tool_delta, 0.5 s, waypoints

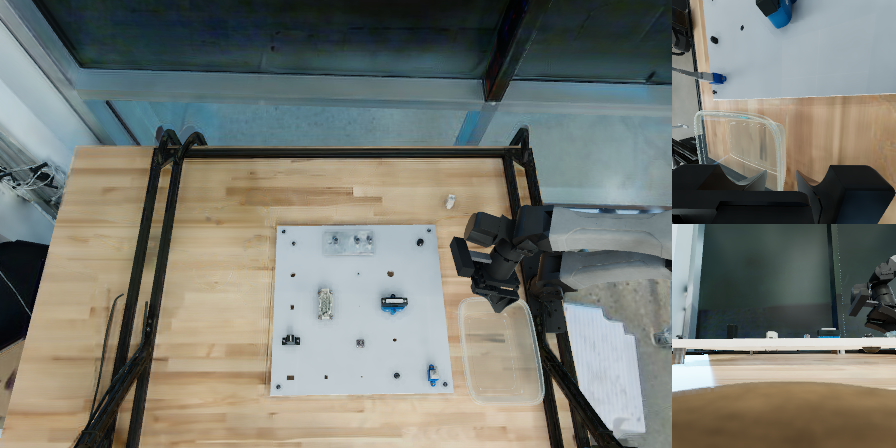R 364 991 247, -22 87 -44, 1 45 89, 43. Camera 1040, 1 92 40, 100 -1 0

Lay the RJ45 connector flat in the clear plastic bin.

R524482459487515499500
